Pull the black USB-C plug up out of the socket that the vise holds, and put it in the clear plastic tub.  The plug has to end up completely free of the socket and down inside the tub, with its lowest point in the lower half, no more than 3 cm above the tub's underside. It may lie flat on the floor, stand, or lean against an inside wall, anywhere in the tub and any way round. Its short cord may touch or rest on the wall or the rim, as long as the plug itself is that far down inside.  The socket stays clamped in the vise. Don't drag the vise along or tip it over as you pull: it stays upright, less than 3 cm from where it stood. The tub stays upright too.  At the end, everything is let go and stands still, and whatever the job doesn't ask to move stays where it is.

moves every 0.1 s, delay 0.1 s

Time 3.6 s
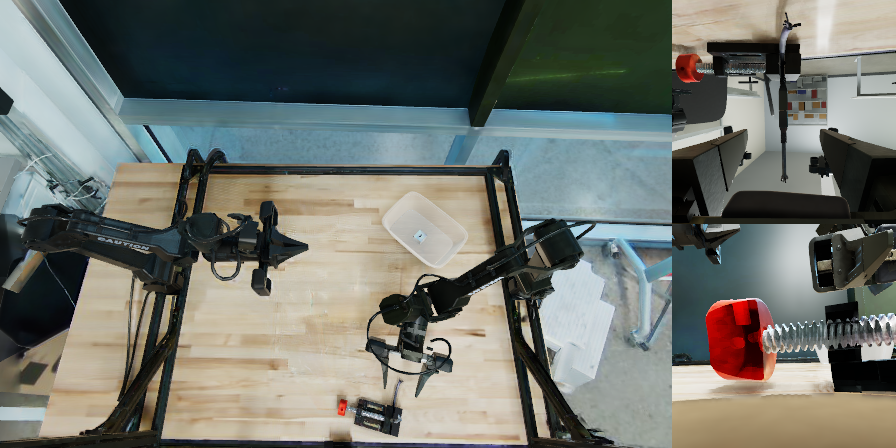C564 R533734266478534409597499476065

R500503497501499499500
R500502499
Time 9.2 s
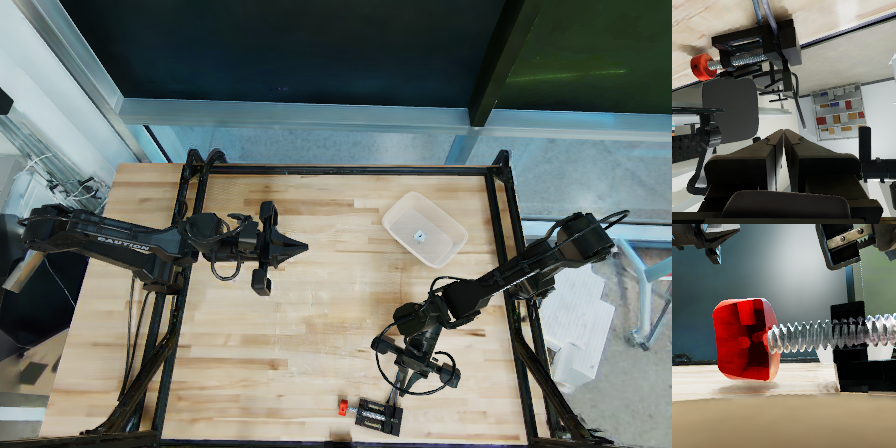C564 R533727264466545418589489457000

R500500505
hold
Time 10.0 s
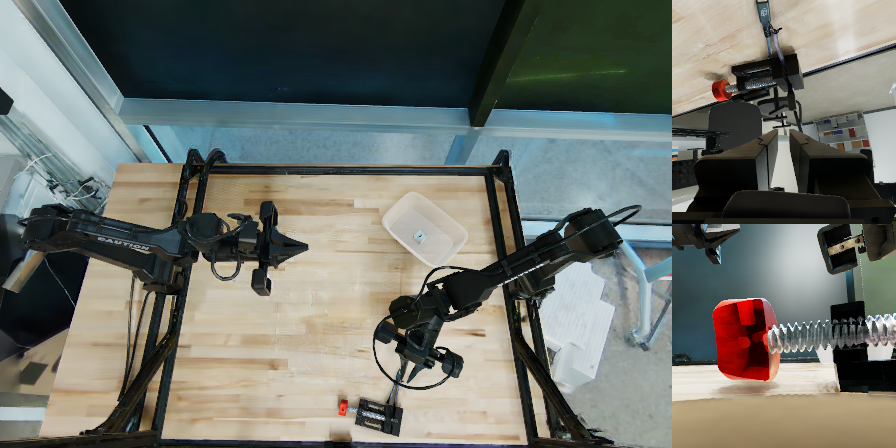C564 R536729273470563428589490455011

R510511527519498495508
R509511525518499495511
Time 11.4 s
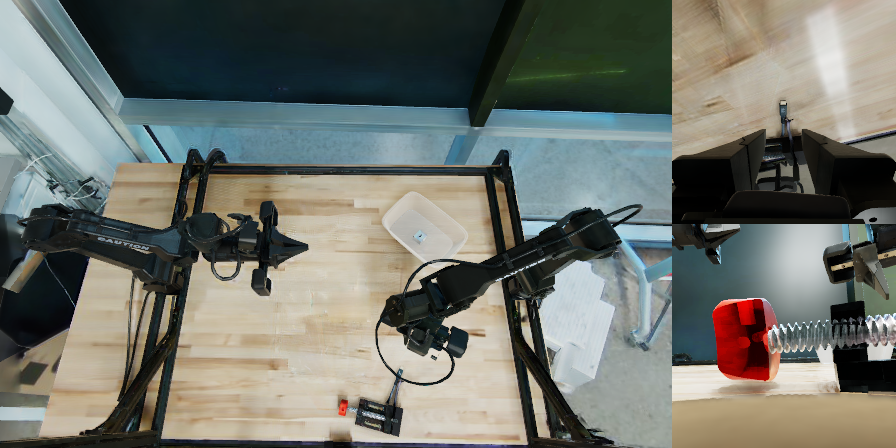C564 R543737291483591462590498457032

hold
hold
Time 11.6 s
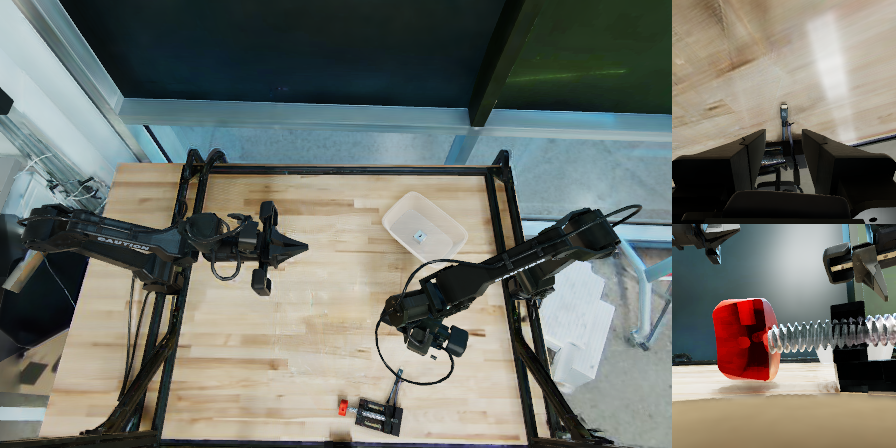C564 R543737292484592464590499457032

hold
R495507488507499497500
R490514476513498494500
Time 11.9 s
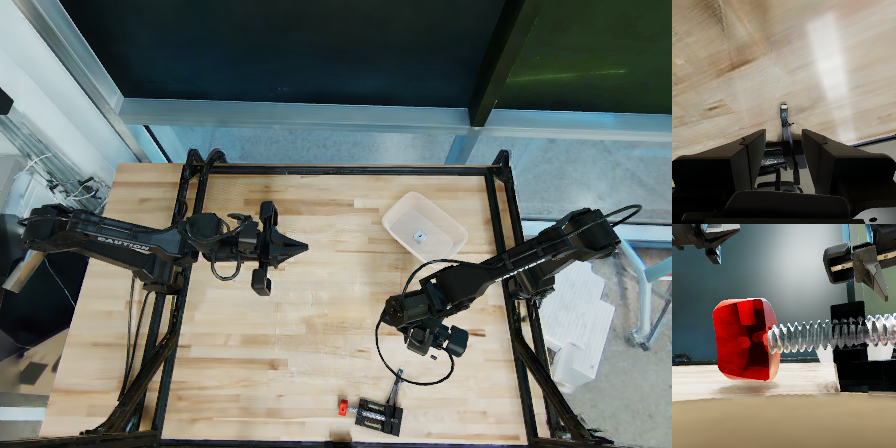C564 R543737291485592465590499457032

R492510482510498496500
R494513486509499496500
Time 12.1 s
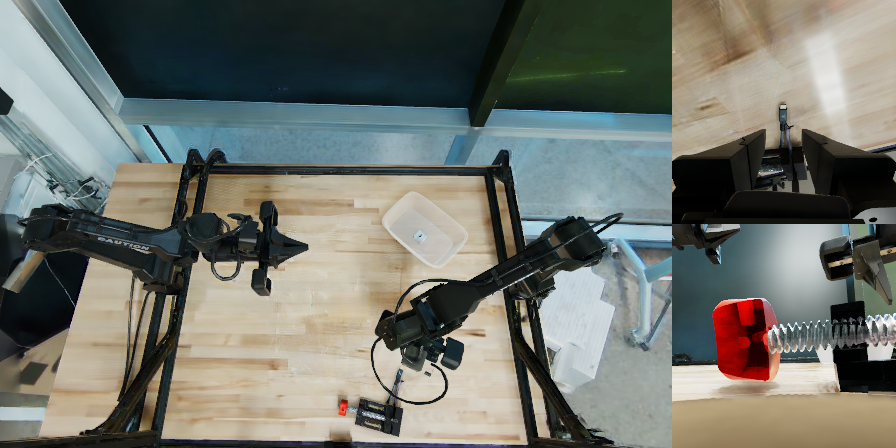C564 R541740287489596473591499459032

R492518483512499495500
R493522483514498494500
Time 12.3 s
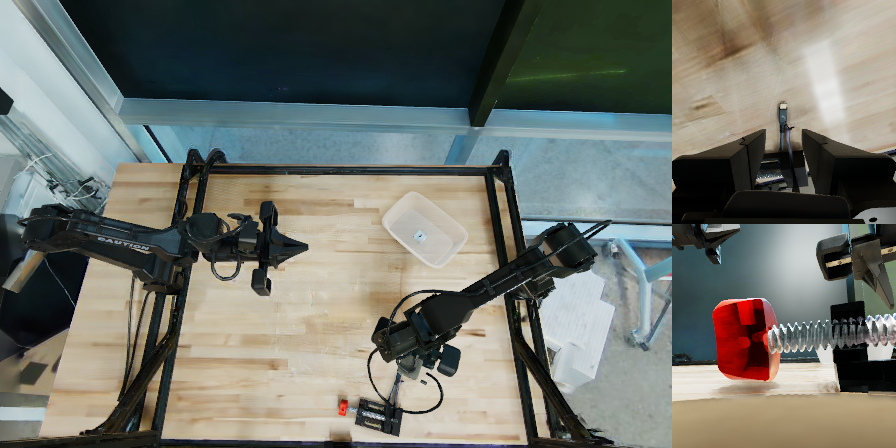C564 R539743284492597479592499460032

R495521488512498495500
R498514495507499497500
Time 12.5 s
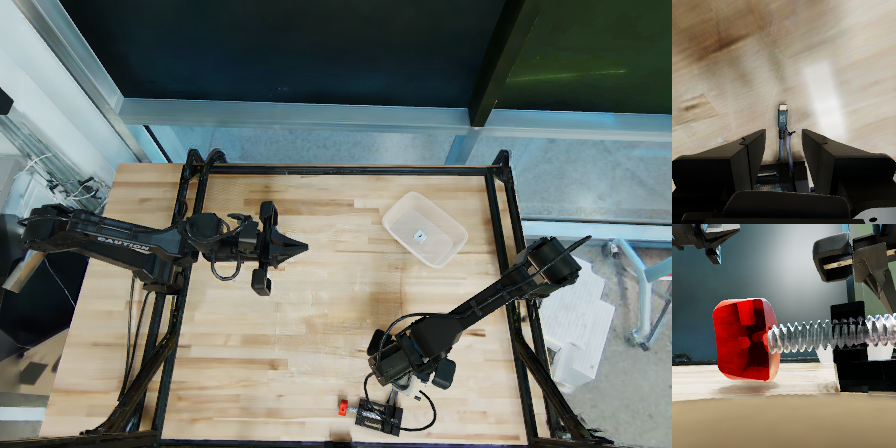C564 R538747281496599488592499461032

R499512497
R498512498
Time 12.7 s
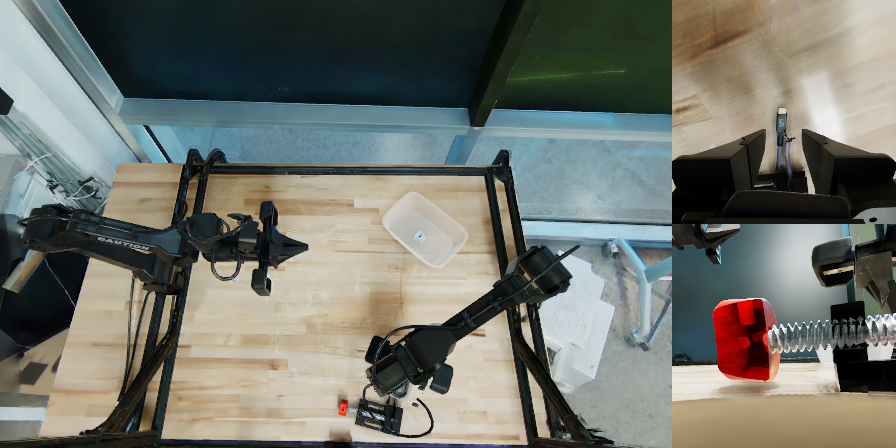C564 R538750280498600493592499462032

R499511498
R500510499500500499496
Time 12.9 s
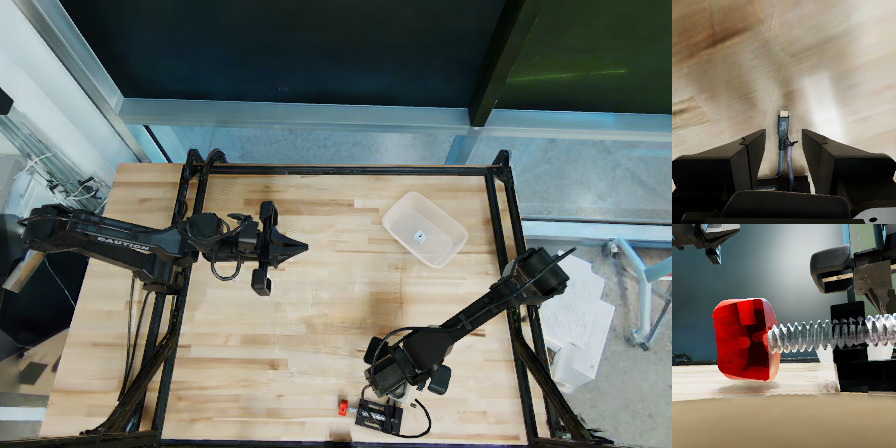C564 R537753280498600493592499462032

R501509500
R500508500
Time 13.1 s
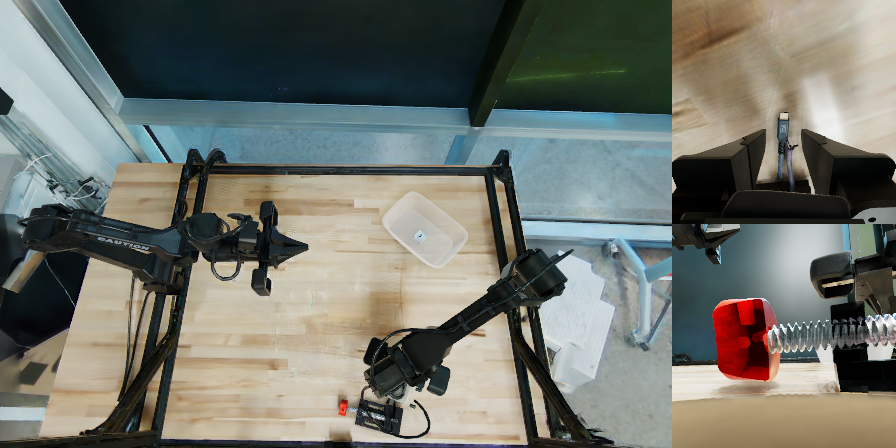C564 R537754279498600493592499462030

R500506499
R501506500
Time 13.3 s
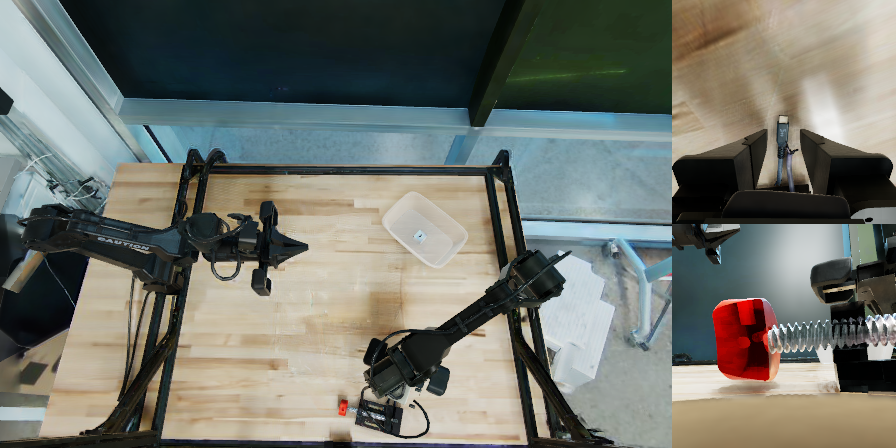C564 R537756279498600493592499462029

R501507501
R500507501
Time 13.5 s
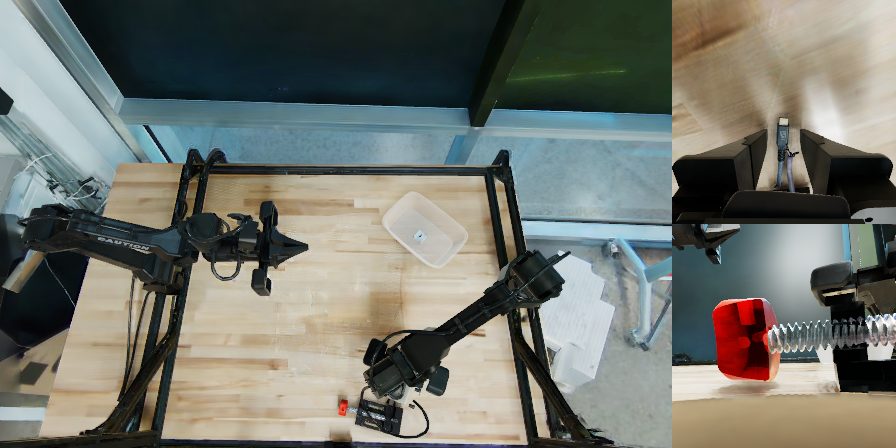C564 R537757279498600493592499462029

R501505500
R501502500500500500472
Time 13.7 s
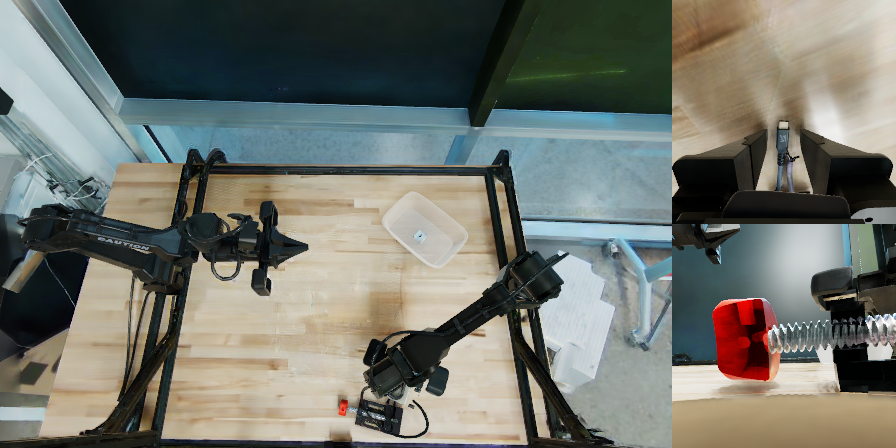C564 R537758279498600493592499462029

R501502500500500500472
R501502500500500500484
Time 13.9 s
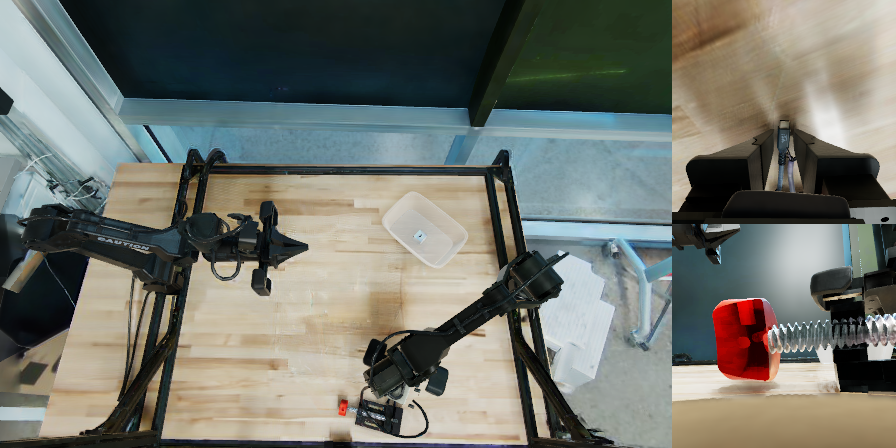C564 R537758279498600492592499462013

R501502501501500499491
R501502501501500499491
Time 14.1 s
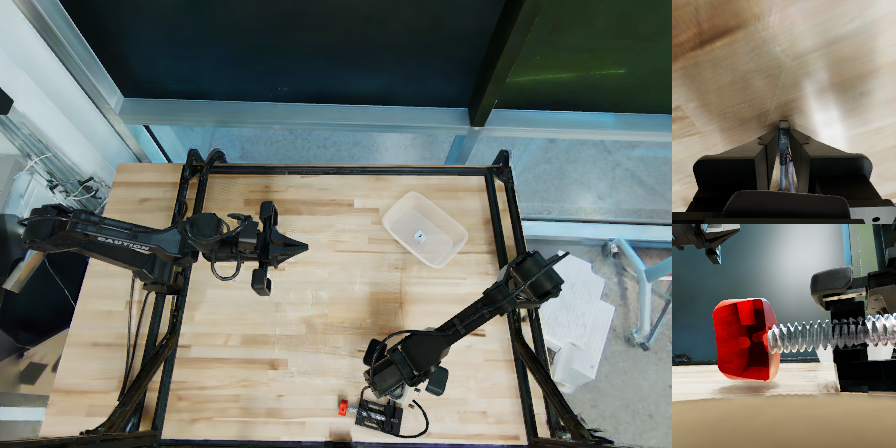C564 R537758279498600492592499462010

R501501500500500500491
hold
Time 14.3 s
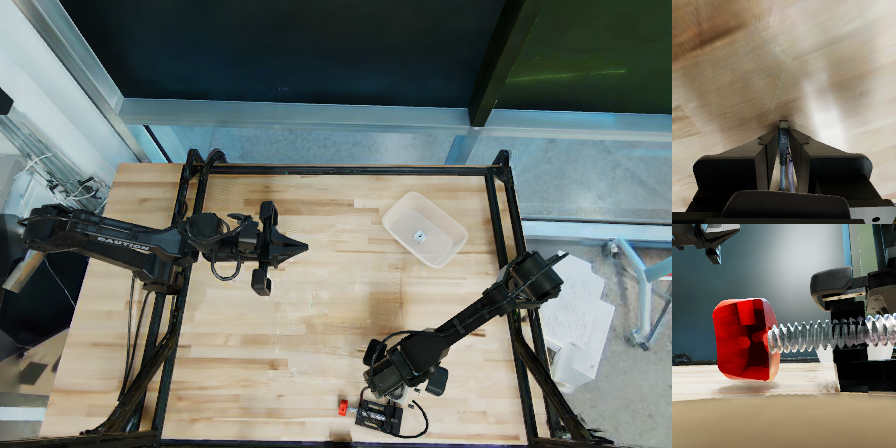C564 R537758279498600493592499462010

hold
hold
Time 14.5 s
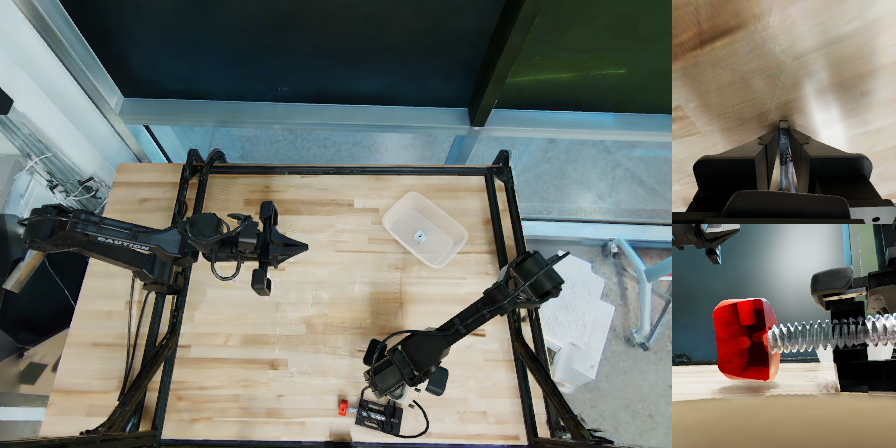C564 R537758279497600492592500462010

hold
R501491500
R501480501
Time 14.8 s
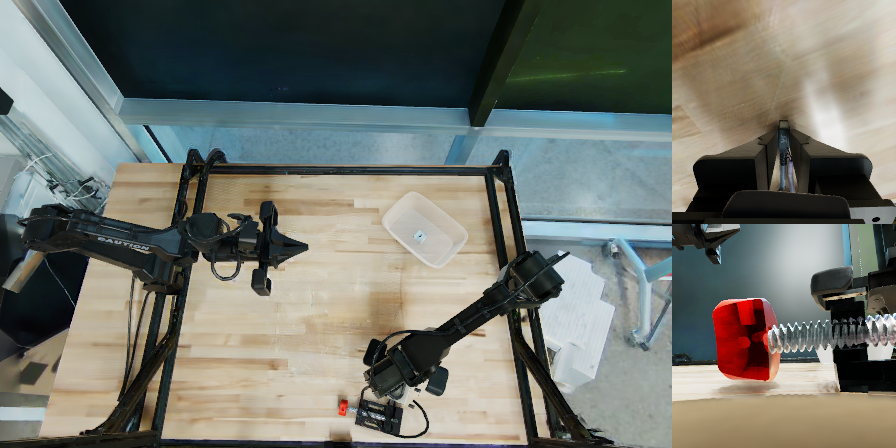C564 R537758279498600493592499462010

R500468503
R500461505
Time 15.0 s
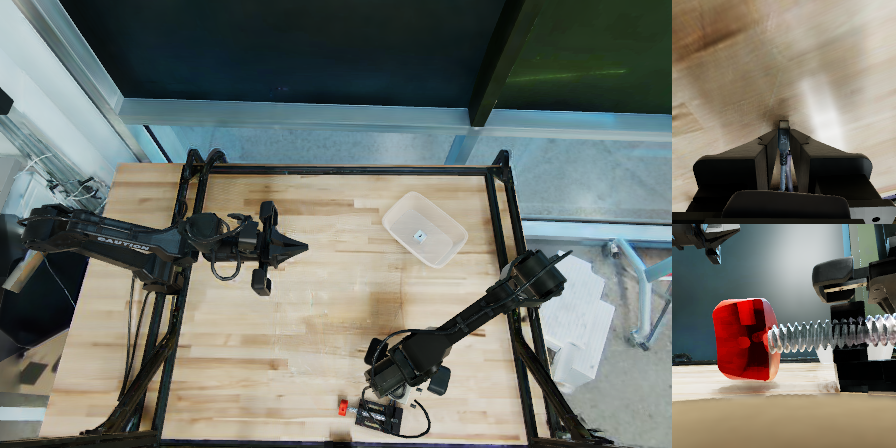C564 R538753280499600493592499462010

R502459517
R504459527
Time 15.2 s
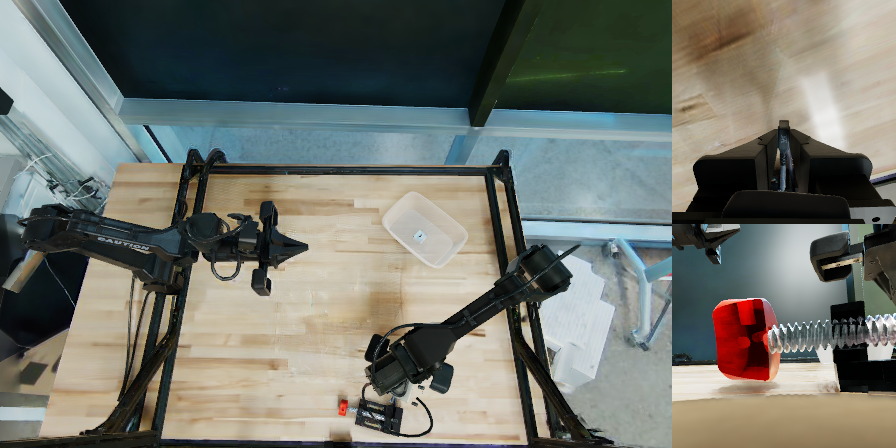C564 R538746281498600493592499461010

R503475519
R501491506
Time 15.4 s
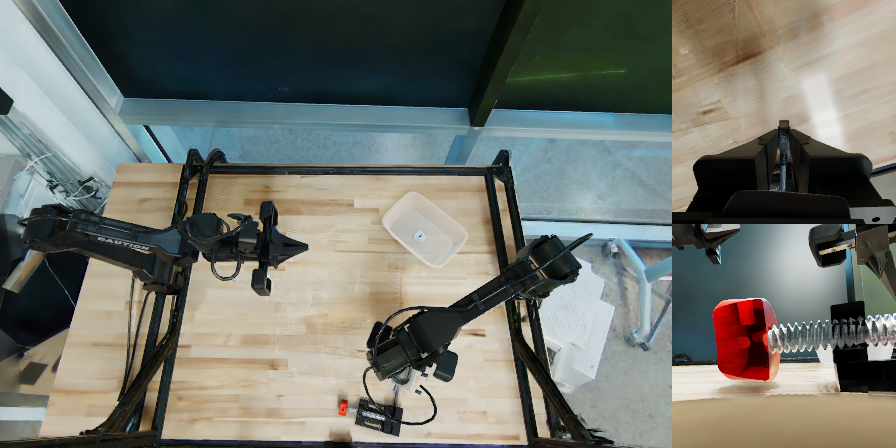C564 R539739286499600493592499461010

hold
hold
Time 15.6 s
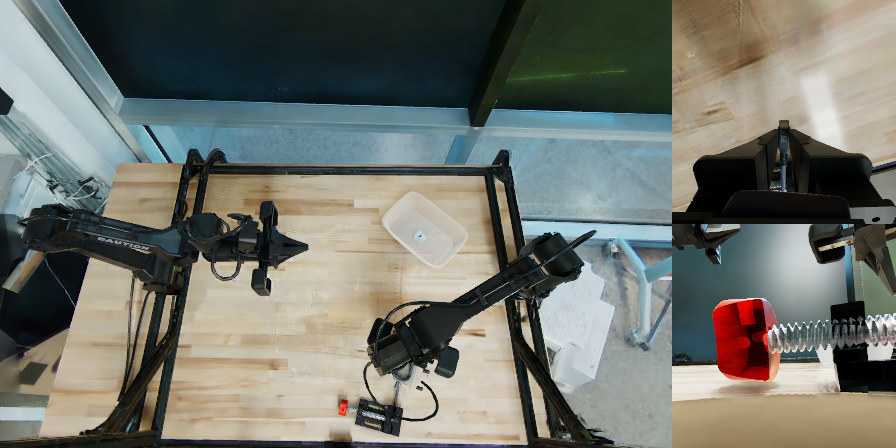C564 R539738287499600493592499462010

R499498500
R499498500
R498498500
hold
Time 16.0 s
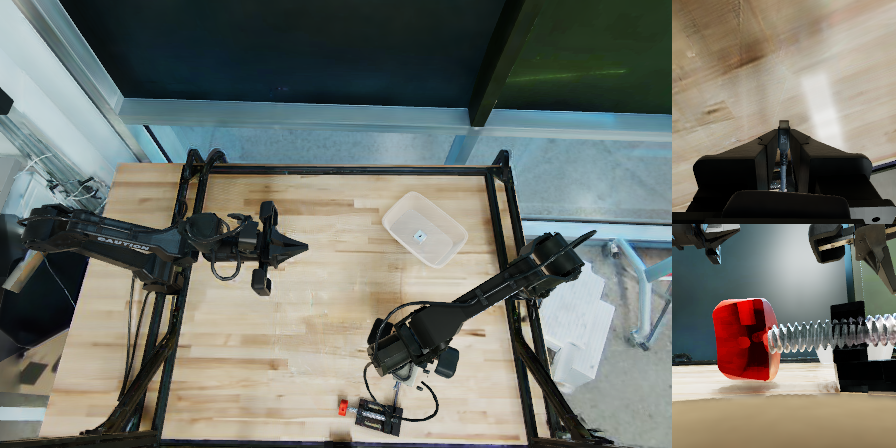C564 R539737287498600493592499462010

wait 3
R504498513500509500492
R509496526500517500491
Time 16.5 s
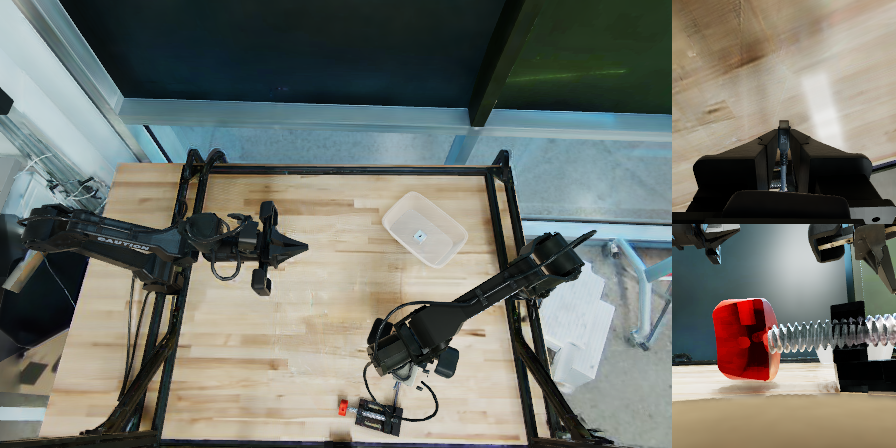C564 R539737288498600493592499460010

R511496533500521500492
R511496532500521500492
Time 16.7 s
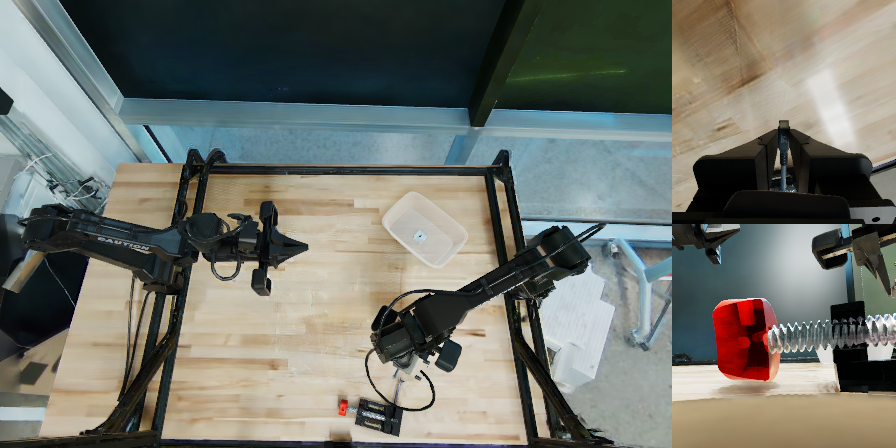C564 R541736293497600493586499448010

R511496532500521500491
R510496533500521500492
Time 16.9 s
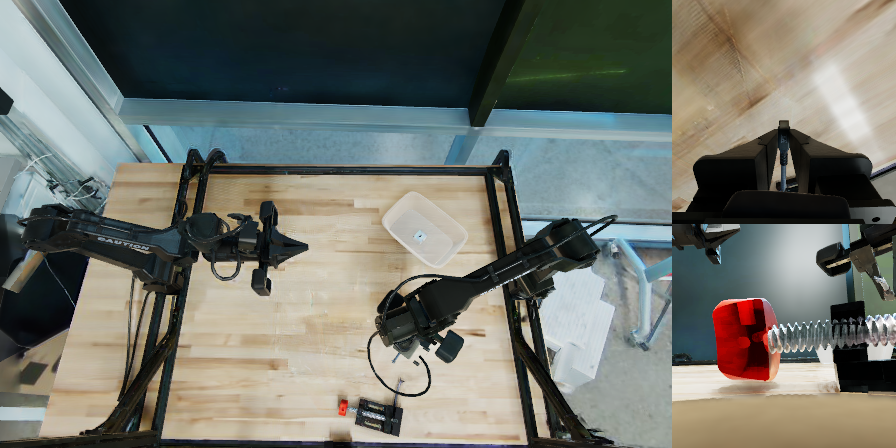C564 R543735300496600494577499436010

R510497533500521500491
R511497533500521500492
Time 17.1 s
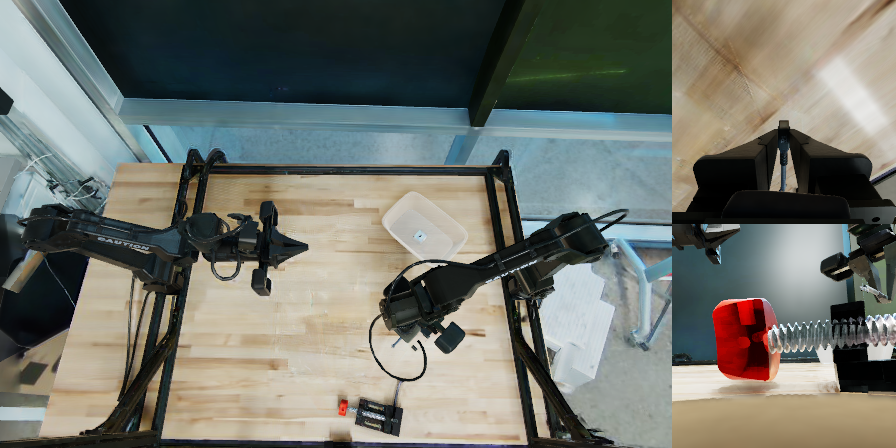C564 R545734306495600494567499426010

R511498533500521500492
R511498533500520499492
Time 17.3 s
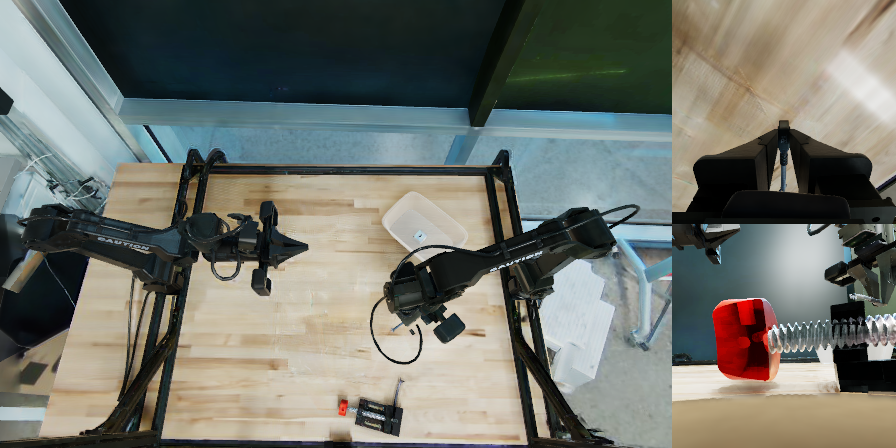C564 R547733313494600495555499417010

R512499533500521499492
R512498532500521500492
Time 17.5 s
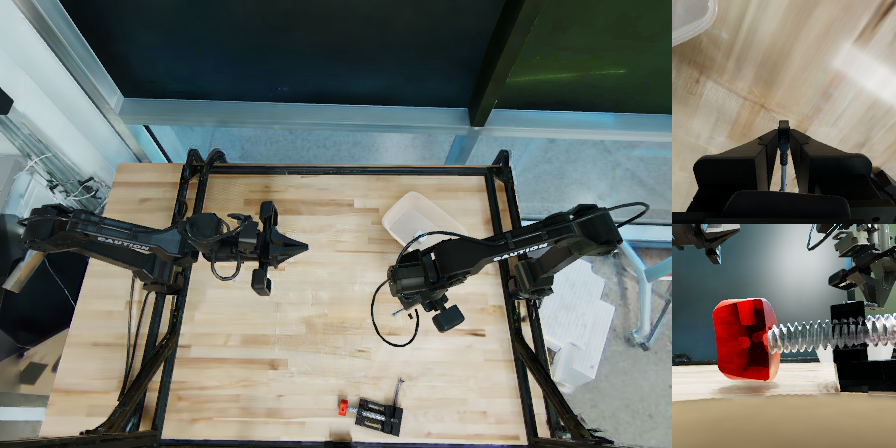C564 R550733319494600496543499410010

R511499532500521500492
R511500533500521500492
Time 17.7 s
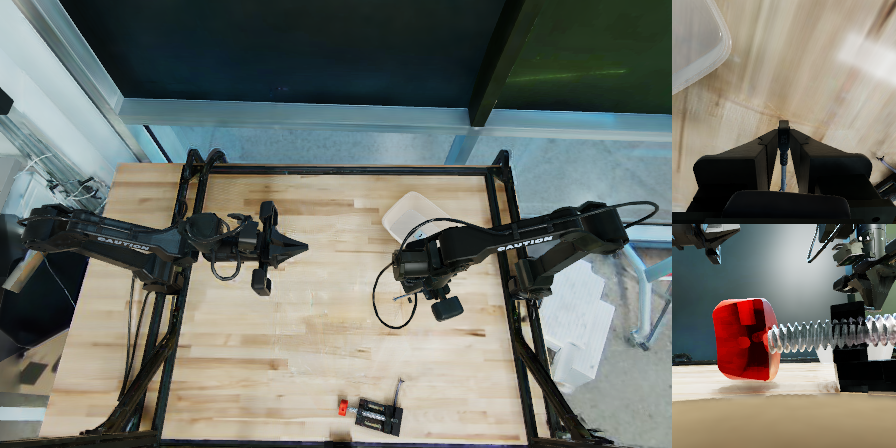C564 R552732326493600497529499404010

R512501533500521500492
R512501533501521500491
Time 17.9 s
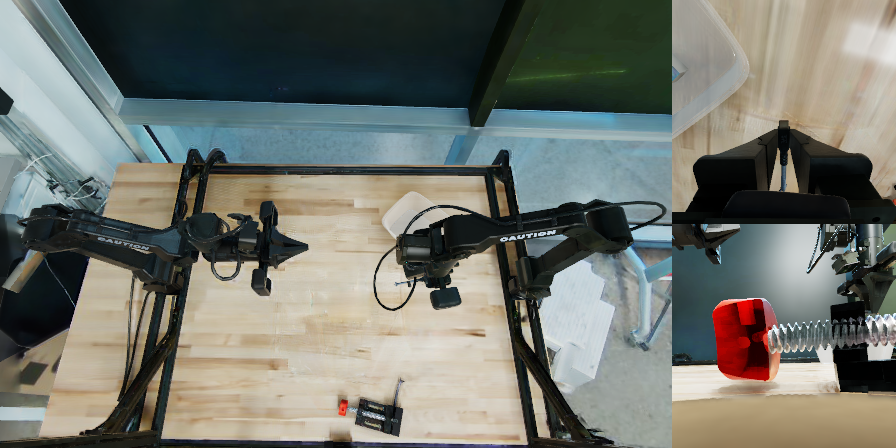C564 R554732332493600498515499401010

R511502532501520499491
R510503532500520500491
